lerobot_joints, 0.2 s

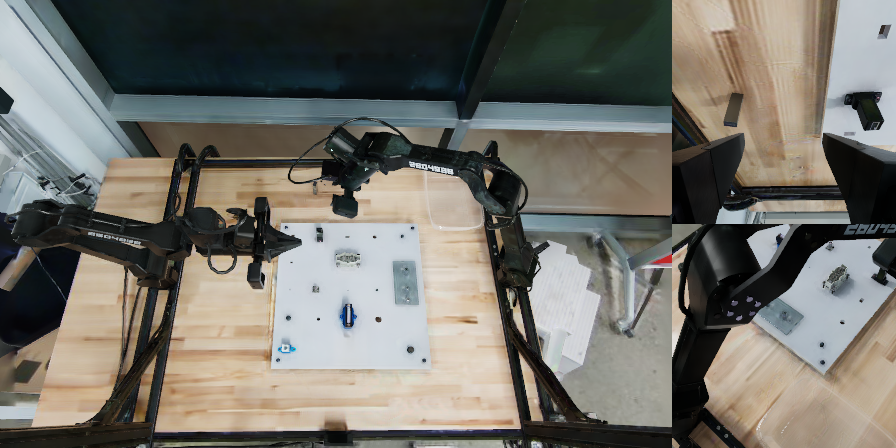R joints -26 120 102 -47 -9 -20, 464 -198 116, 44 -5 -90, 8 100 -2, 59. Camera 466 316 1010, 0 -43 -90, -100 0 0
{"j1.pos": -26.0, "j2.pos": 119.7, "j3.pos": 102.0, "j4.pos": -46.9, "j5.pos": -8.8, "j6.pos": -19.6, "grip.pos": 73}

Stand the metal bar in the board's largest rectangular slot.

{"j1.pos": -29.1, "j2.pos": 124.4, "j3.pos": 105.5, "j4.pos": -39.8, "j5.pos": -8.0, "j6.pos": -13.0, "grip.pos": 75}
